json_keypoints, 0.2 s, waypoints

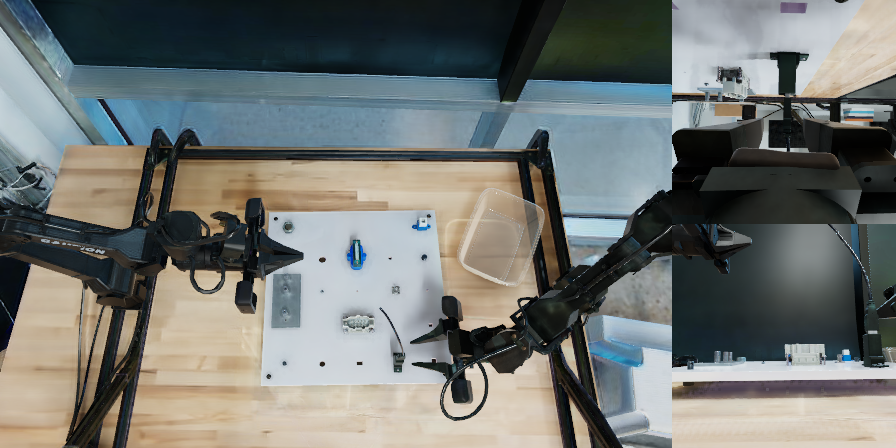R 324 120 103, 91 1 -42, -2 100 -1, 35. Camera 473 291 1042, 0 -42 -91, -100 0 0
{"arm": {"points": [215.1, 118.4, 153.3, 324.5, 92.5, 103.1, 323.3, 147.4, 102.4]}}

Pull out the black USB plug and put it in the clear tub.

{"arm": {"points": [216.3, 120.2, 151.4, 325.6, 94.9, 101.0, 324.4, 148.9, 100.3]}}
